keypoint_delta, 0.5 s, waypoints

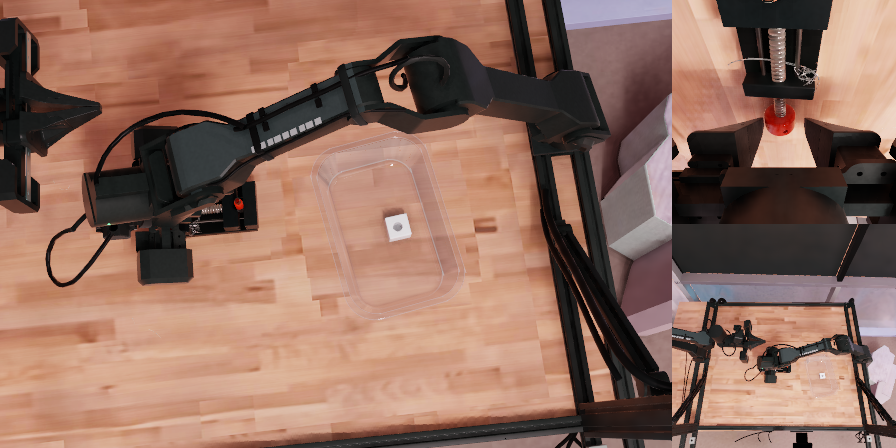R -230 1064 260, -41 91 4, 8 8 -99, 42. Camera 1095, 0 97 23, 100 0 0

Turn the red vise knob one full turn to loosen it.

R505523438493419608491491626
